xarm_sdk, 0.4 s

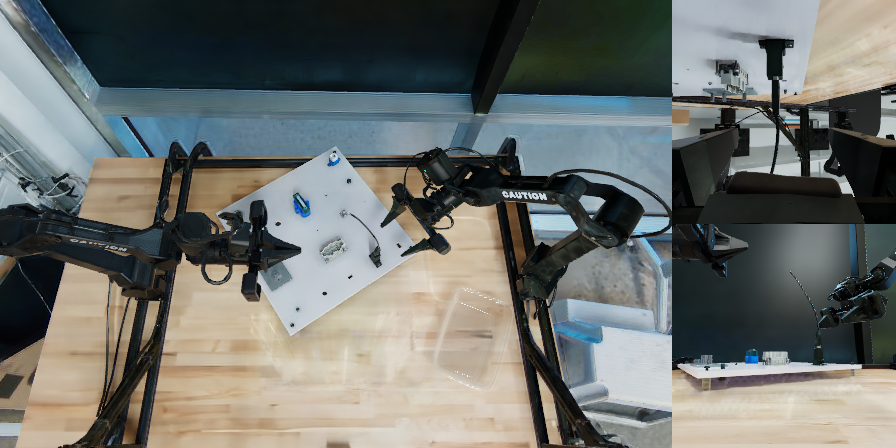R 329 -91 134, 77 44 -47, -49 87 1, 80. Camera 463 293 1046, 0 -42 -91, -100 2 -1
arm.set_servo_cartesian([329.0, -91.5, 134.3, 178.4, 61.9, -152.0])
arm.set_gripper_position(850)

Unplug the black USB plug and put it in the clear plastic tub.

arm.set_servo_cartesian([333.1, -100.6, 111.8, 176.3, 59.3, -150.8])
